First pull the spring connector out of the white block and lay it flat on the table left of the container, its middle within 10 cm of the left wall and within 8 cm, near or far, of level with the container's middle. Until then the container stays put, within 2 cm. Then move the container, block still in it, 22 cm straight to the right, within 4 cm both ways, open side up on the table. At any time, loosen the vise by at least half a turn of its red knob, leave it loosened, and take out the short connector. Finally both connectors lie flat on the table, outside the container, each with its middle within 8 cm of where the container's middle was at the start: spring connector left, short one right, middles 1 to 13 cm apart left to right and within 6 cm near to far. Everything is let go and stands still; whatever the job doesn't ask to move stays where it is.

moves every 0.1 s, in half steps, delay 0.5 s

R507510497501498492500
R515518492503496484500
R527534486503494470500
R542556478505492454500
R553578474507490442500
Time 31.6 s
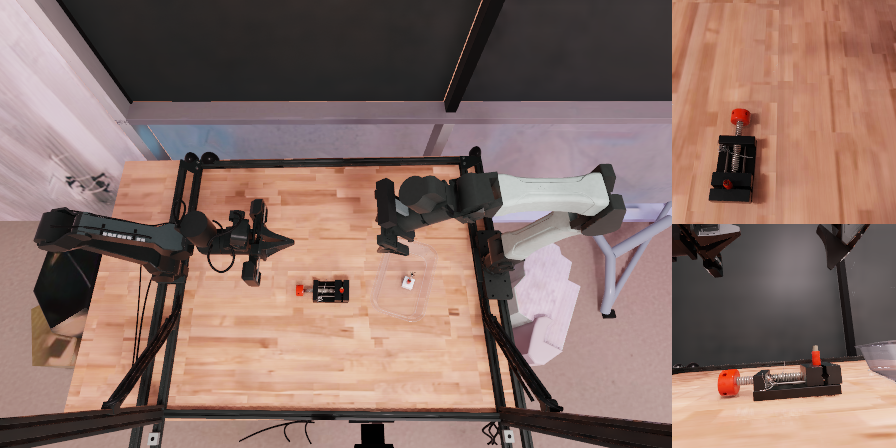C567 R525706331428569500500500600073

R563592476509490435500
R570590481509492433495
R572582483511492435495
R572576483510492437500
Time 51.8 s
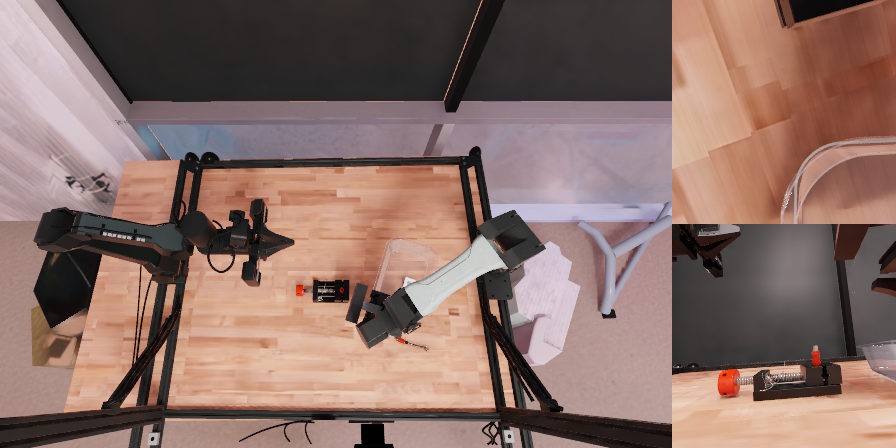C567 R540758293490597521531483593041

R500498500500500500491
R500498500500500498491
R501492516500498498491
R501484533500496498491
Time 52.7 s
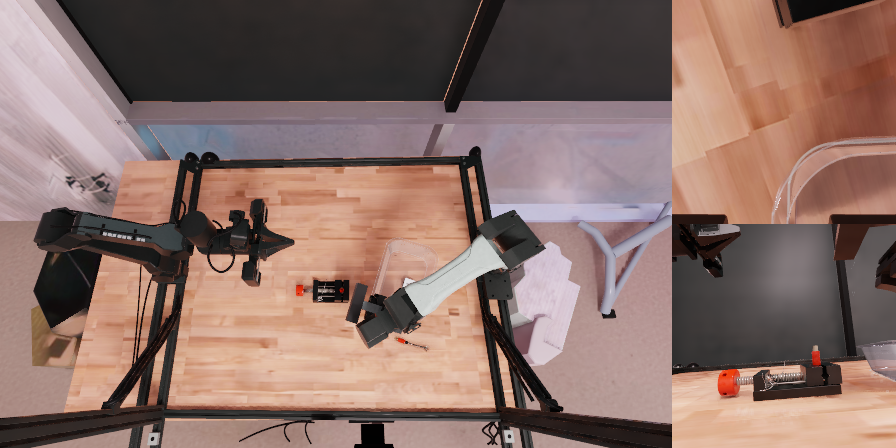C567 R541758294490597522530482594010

R484486574492492511492
R482486574492492513493
R480488574492492513493
R480488574492492513493
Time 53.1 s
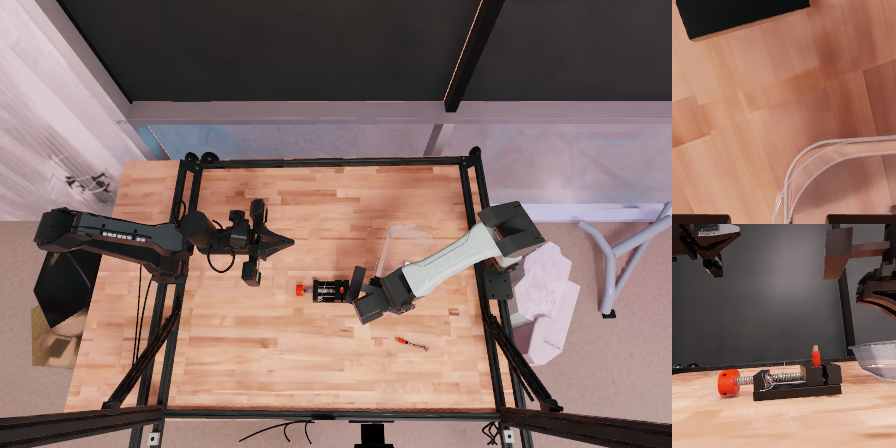C567 R542758307495597525530477593008

R480488572492492513493
R482488574494492513493
R483488566492492513493
R483488544492492513493
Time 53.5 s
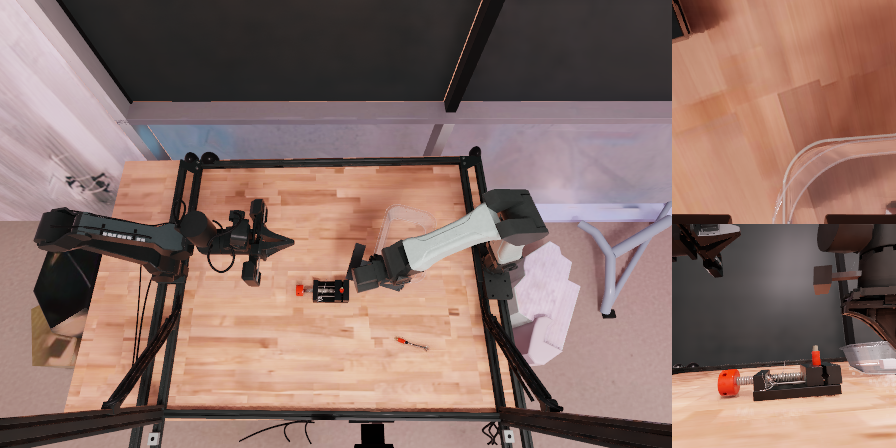C567 R543758322496597525530477593008

R482488534492492515493
R482490525492494515493
R482490525492496515493
R480490521492496515493
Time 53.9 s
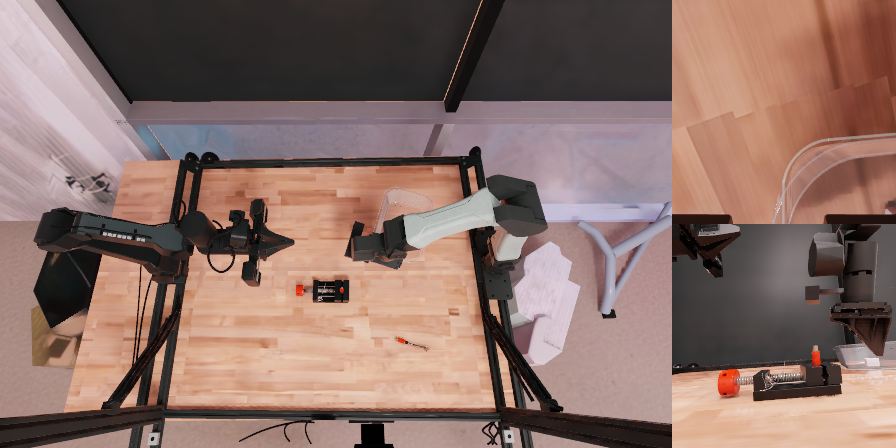C567 R543758336497597526530476593008

R479490515492496515493
R478494509492498515493
R479496507491500517493
R479498507491500517493
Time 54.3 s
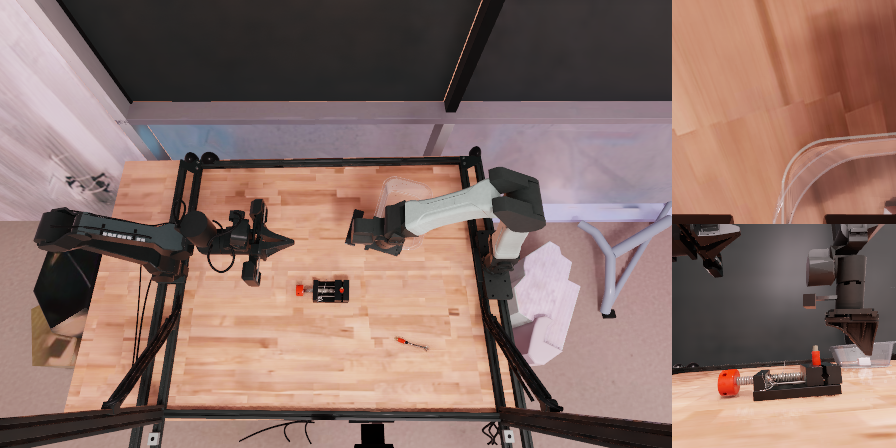C567 R543757344497597526529476593008

R479500507491502517494
R479500503489502516493
R478498496490500515493
R479498491490500515493
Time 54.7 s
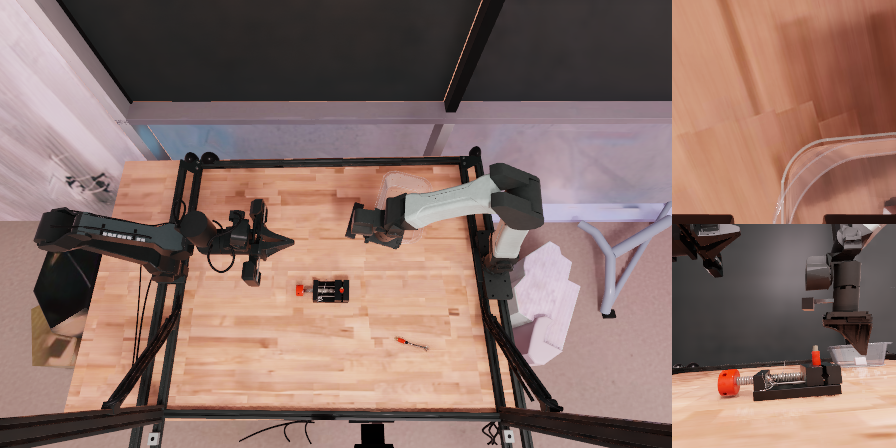C567 R543757349497596526529476593007

R480498489490500515493
R480498487490500515493
R480498487490500515493
R480498487490498513493
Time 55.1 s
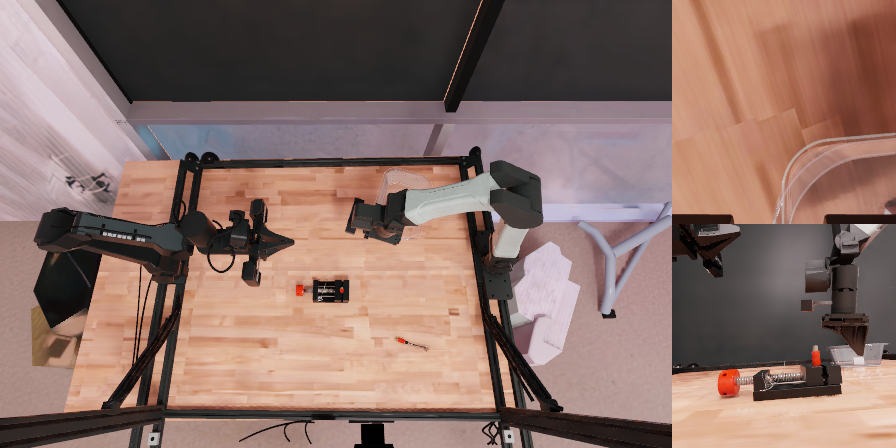C567 R543758351496596527530476592007

R482496489492500513493
R482494489494500511493
R484494489494498509493
R485498490495498507493
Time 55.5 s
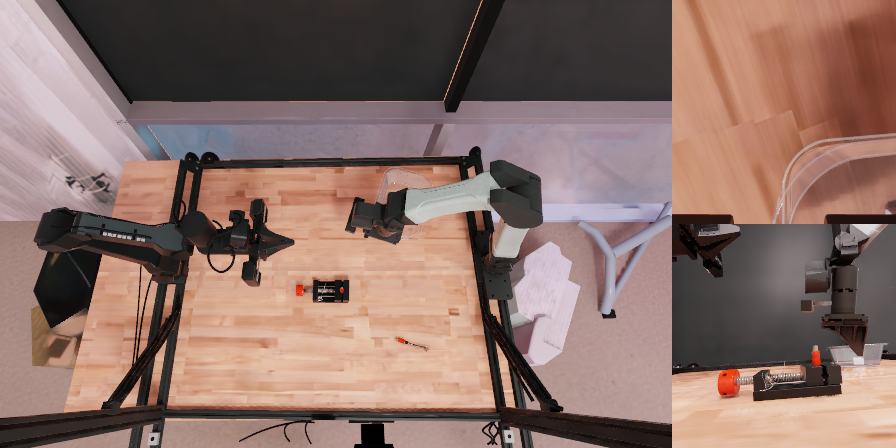C567 R543758352496596526530476592008

R489500492
R493500495
R496500497
hold
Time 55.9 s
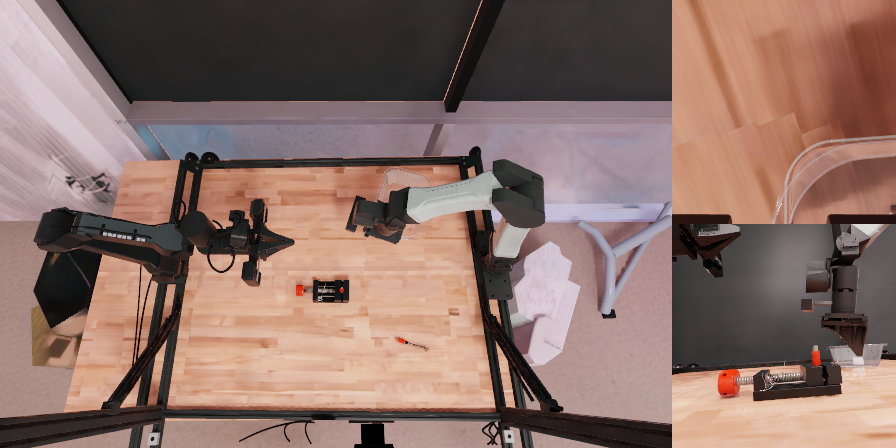C567 R542758351492597524531480593008

hold
R498498500500500500530
R498500500500500500530
R502498502502500498527
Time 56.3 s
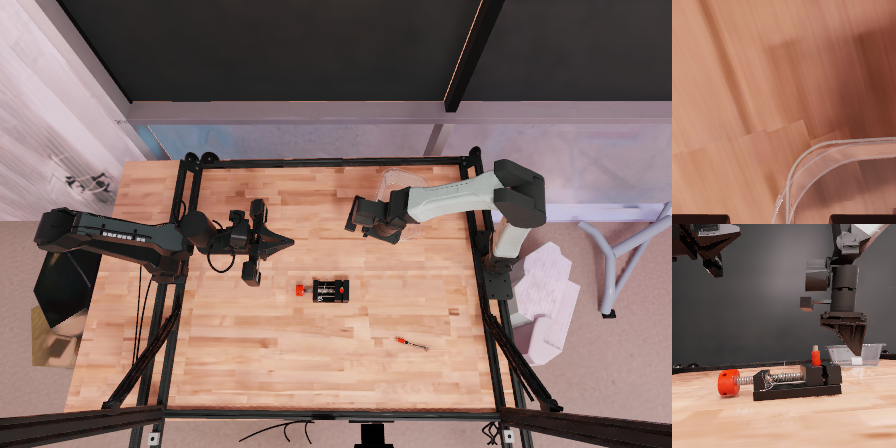C567 R541758351491597522532482593009

R516496515509502491505
R522496516512502490500
R522496516510502489500
R522496516510502489500
R520496513510502489500
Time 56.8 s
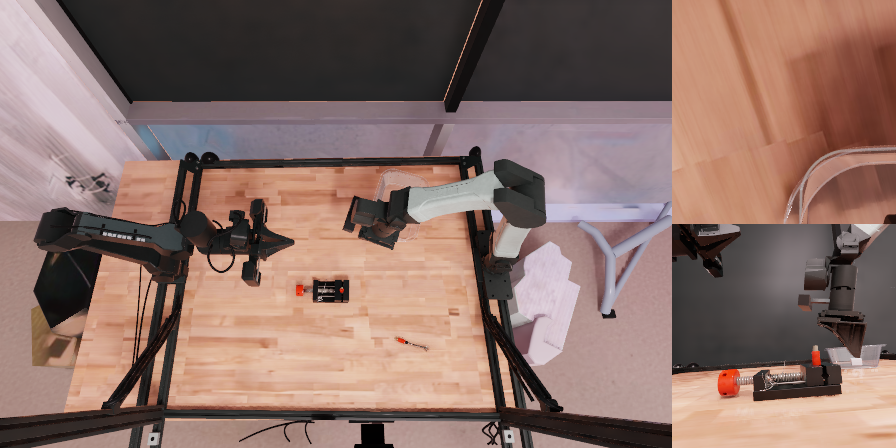C567 R538758348486597518531488594037

R516498511507502493500
R512480502505502495500
R507464493
R502440486
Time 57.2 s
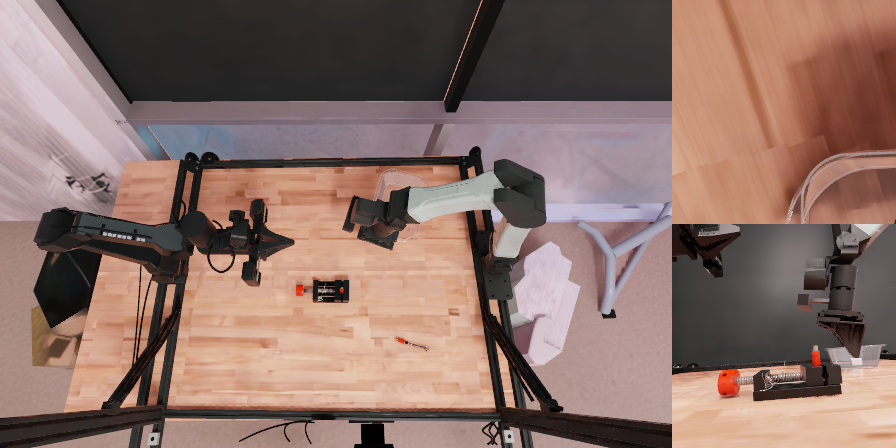C567 R538758349487597519532486594038

R493420479501502506500
R475426470507500509500
R464442462511496510500
R449466453513490508500
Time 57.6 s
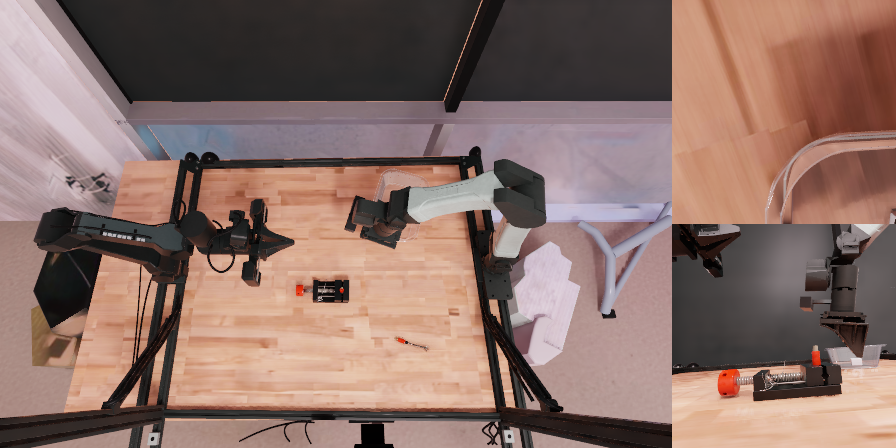C567 R541757350491597522531482593038

R439482450515488508500
R431492450517488509500
R425504449517488509500
R425508449517488507500
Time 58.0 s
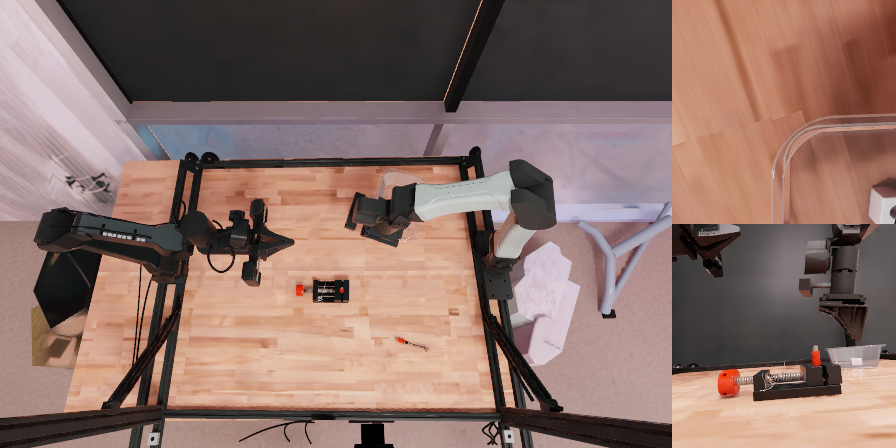C567 R538746347488596525530479593038

R421506451519488509500
R419506450518488511500
R419508448518488511500
R421514449518488511500
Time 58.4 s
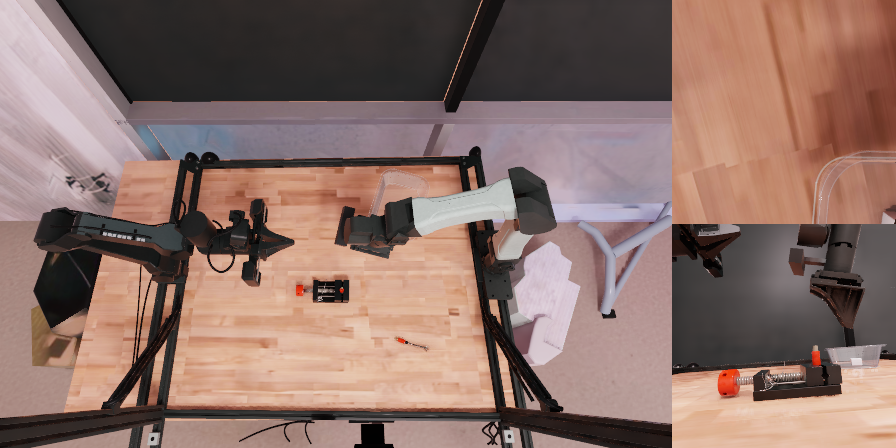C567 R530742339480593531523474594038

R419516446518488513500
R419522446516486513500
R416524444516486513500
R412528443516484515500
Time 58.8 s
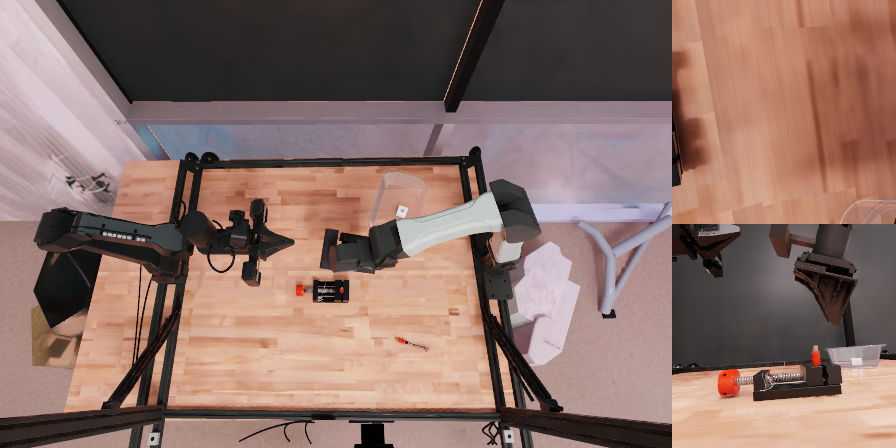C567 R517740330472588538514465592038

R412532441518482515500
R418534442518482515505
R425534447516484513505
R432532455512486512500
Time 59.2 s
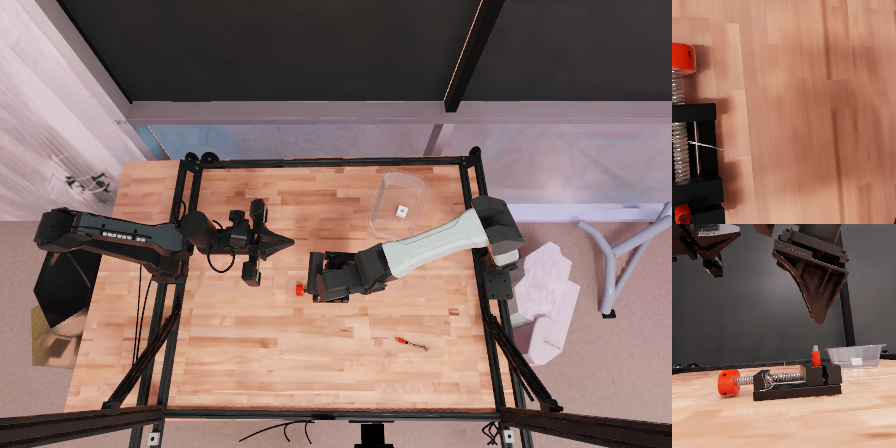C567 R508741322466584543510458590038

R441530464509488509500
R450528470507490509500
R456528471505490507500
R462528472505492507500
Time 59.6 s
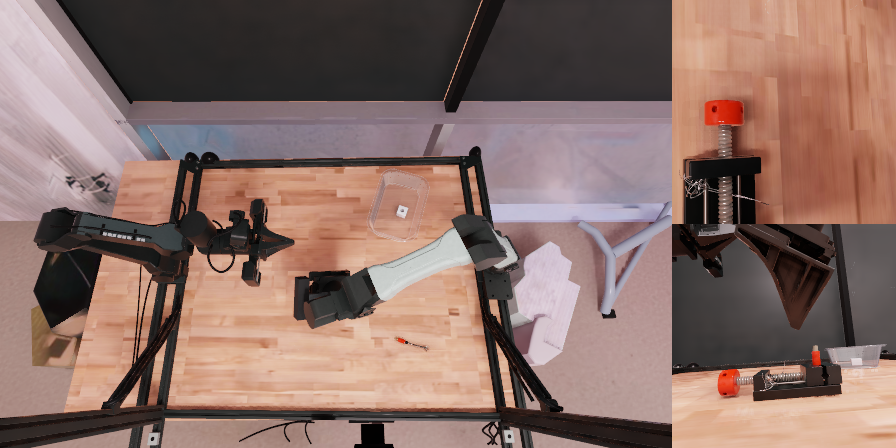C567 R498744314458577547505450587040

R464528472503492505500
R470528475501492504500
R472528475501492504500
R474530475499494504500
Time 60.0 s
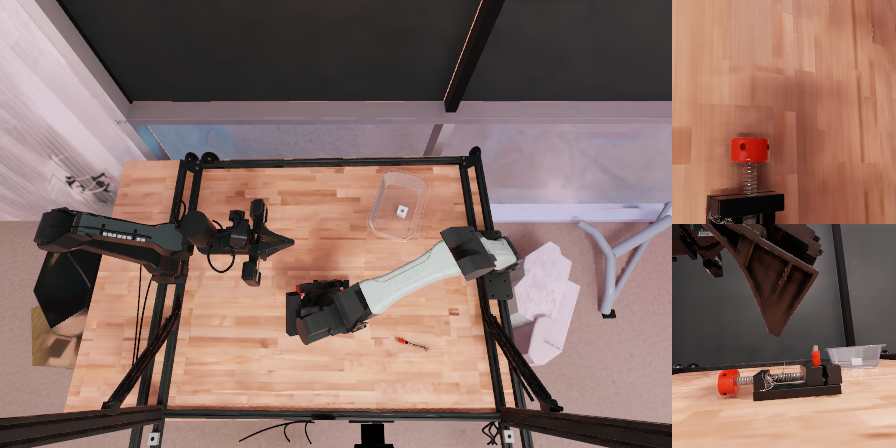C567 R491745309453573549503446584042

R472532473499494504500
R474530475499494504500
R479528480499494504500
R481526483
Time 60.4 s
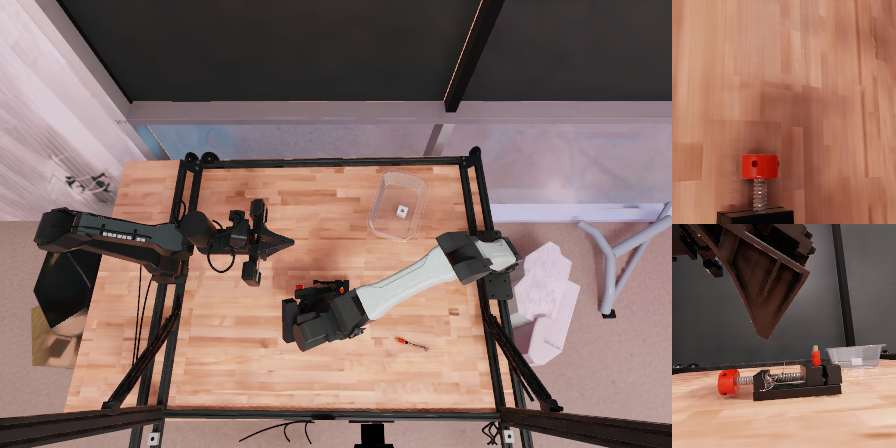C567 R489746307450572549502444583042

R482526485
R484526485
R486528486
R488526486
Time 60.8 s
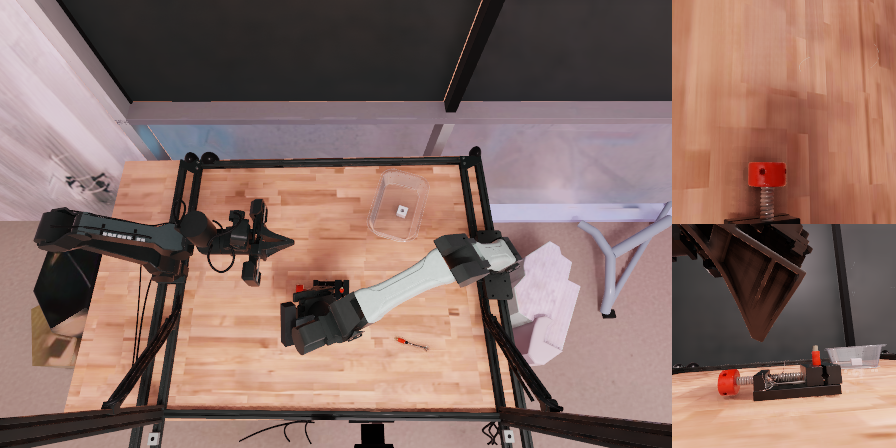C567 R487747306449571549501444583042

R493520491
R495508495
R496498497
R498496500
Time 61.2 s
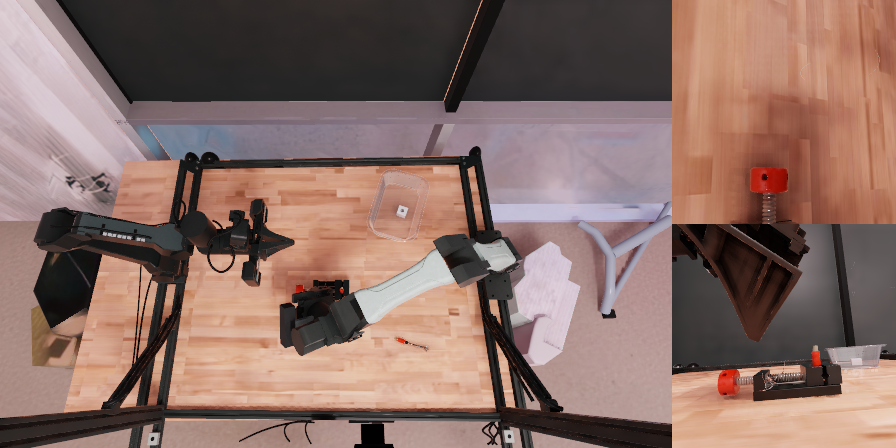C567 R486747305448570549502444583042

hold
hold
hold
hold
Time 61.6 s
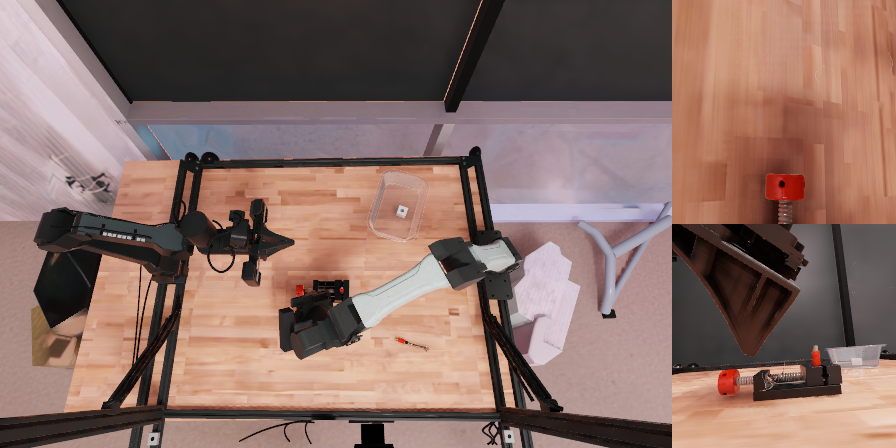C567 R485750304447570548500444583042

hold
R491510509498500498500
R483524518
R474538526
R471552532
R472552536
R477536527
R479526517
R478520511
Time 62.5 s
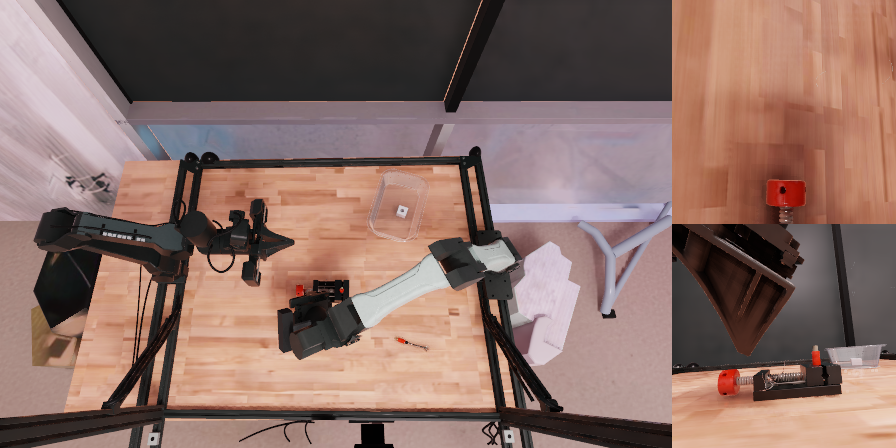C567 R484750304446570547500444583042

R478522513
R483526516
R487526520
R487526518
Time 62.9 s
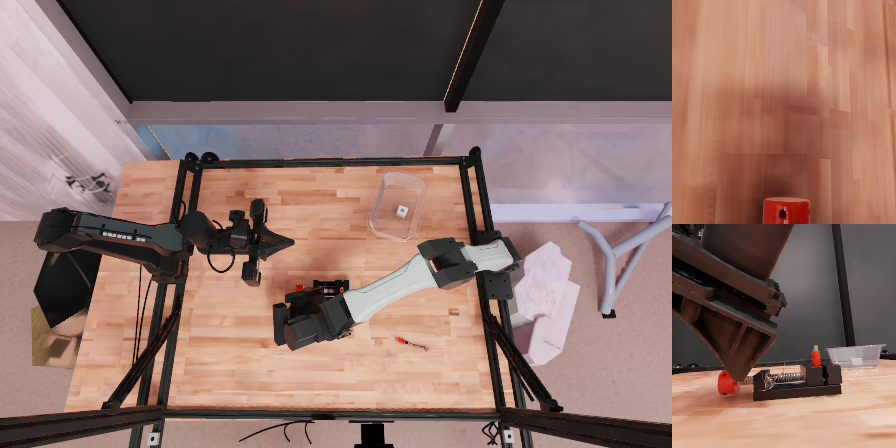C567 R481757308448570548499443582042

R487524516
R488522514
R490520515
R492516513
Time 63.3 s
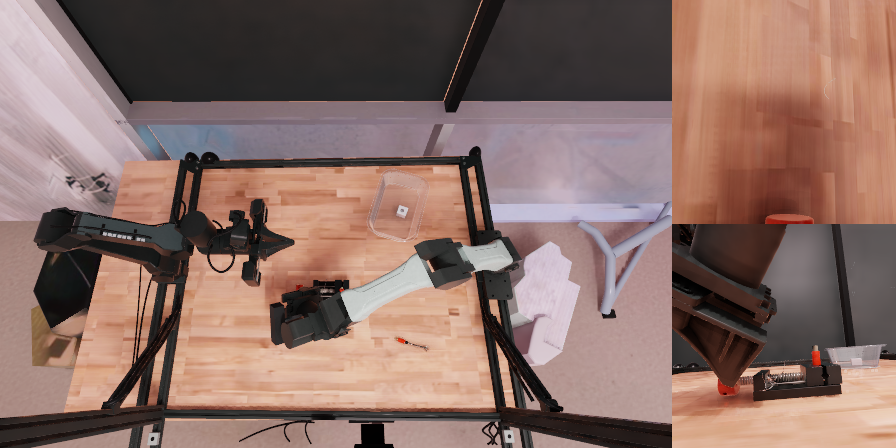C567 R479759309447570548499444583042

R494514511
R494512509
R496514510
R496514510
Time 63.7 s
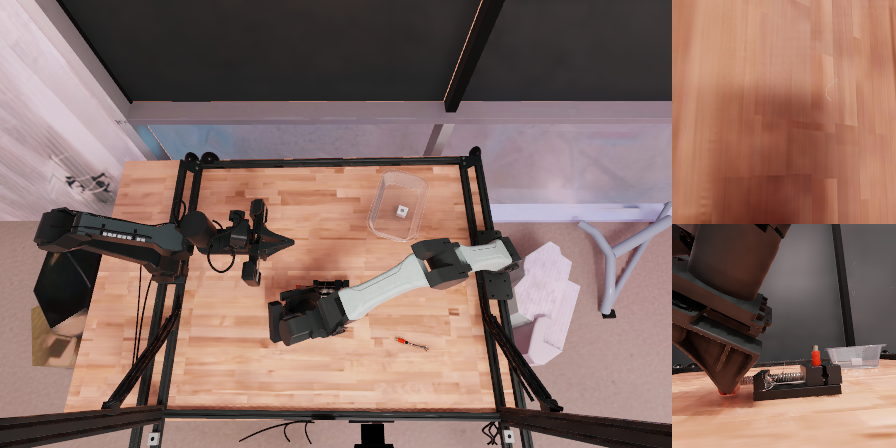C567 R477760310447570548499444583042

R498514510
R499510506
R500504502
hold
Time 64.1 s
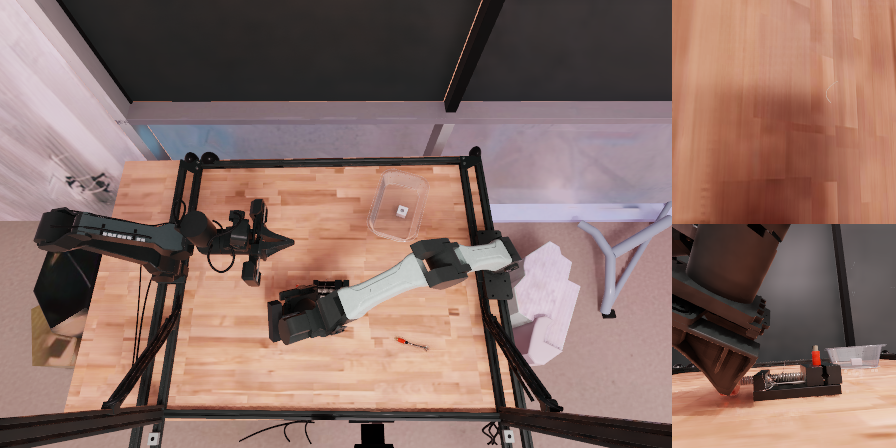C567 R477761310447570547499444583042

hold
R500500500500502500475
R500500500500502500475
R501502496498500500487
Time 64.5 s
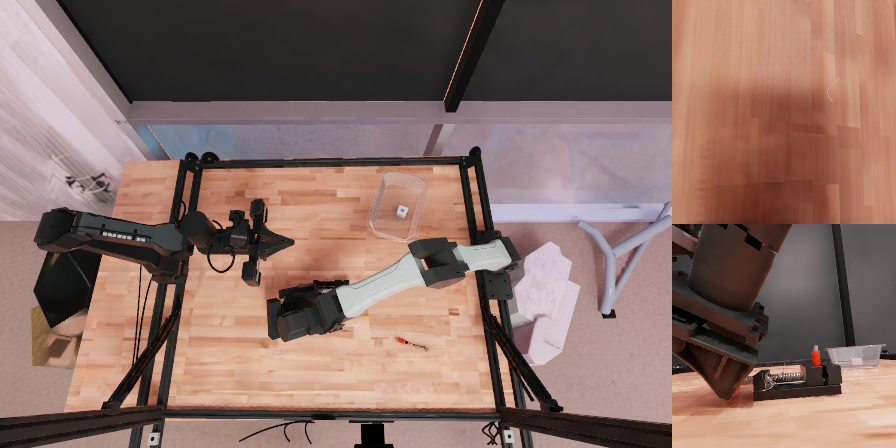C567 R476762311448571547499444583042

R501504494498500502489
R501502494498500502489
R501502496498500502489
R502506488484498499490
